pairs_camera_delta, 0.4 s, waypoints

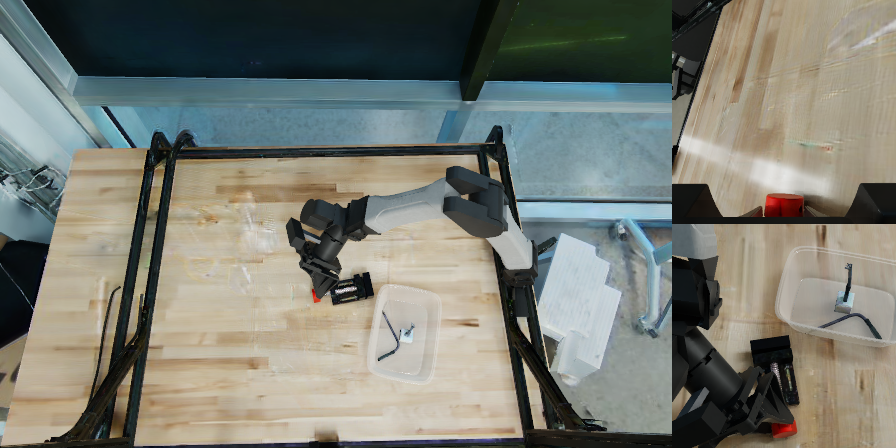R -40 157 1070, -52 79 31, -20 -46 86, 36. Camera 1074, 0 -40 -92

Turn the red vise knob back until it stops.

position x=-4 y=+6 z=+0 rotation rx=-6.7 ry=+0.8 rz=-0.2 grip=+6
